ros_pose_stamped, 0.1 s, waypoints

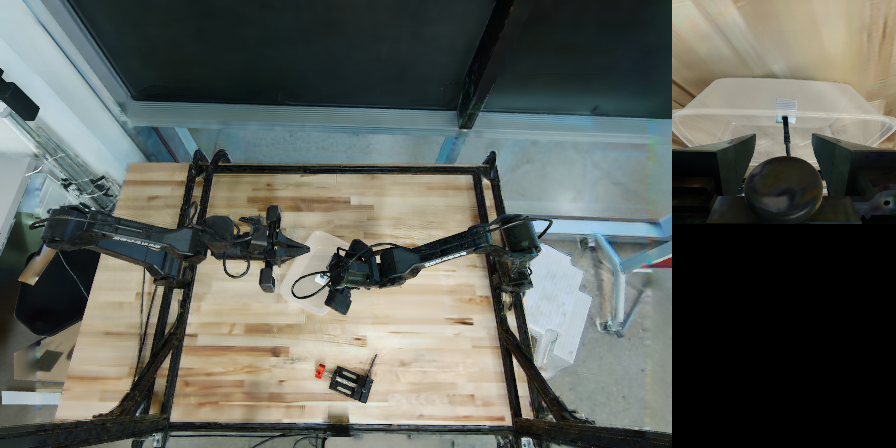R 477 9 75, 55 -22 -80, 38 92 0, 54. Camera 466 298 1039, 1 -42 -91, -100 -2 0
pose: {position: {x: 0.4766, y: 0.0088, z: 0.0748}, orientation: {x: 0.184, y: 0.932, z: -0.059, w: 0.307}}
gripper: {position: 0.0544}

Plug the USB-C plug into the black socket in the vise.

pose: {position: {x: 0.4775, y: 0.0086, z: 0.0739}, orientation: {x: 0.183, y: 0.931, z: -0.059, w: 0.312}}
gripper: {position: 0.0534}
